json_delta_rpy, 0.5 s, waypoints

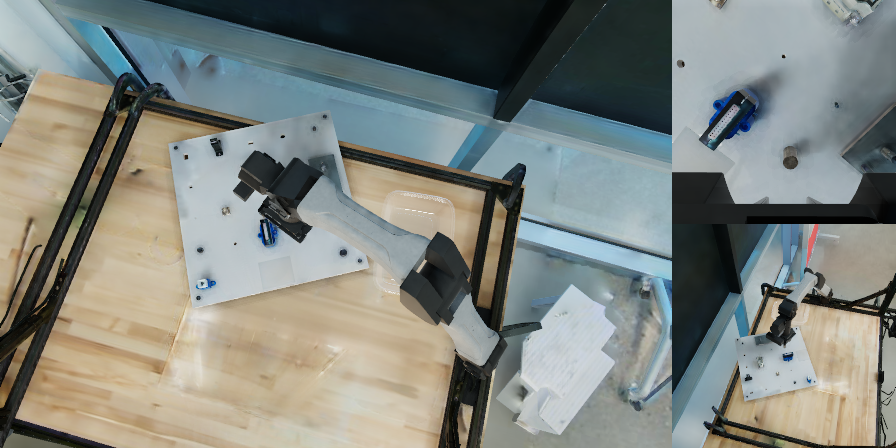R 398 -152 90, 14 -5 -99, -36 -93 0, 34. Camera 292 34 945, 6 -24 -97, -97 -26 0

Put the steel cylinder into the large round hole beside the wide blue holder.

{"arm": {"position": {"x": 1.4, "y": -0.2, "z": 17.3}, "rotation": {"roll": -0.7, "pitch": -1.8, "yaw": 0.4}}}
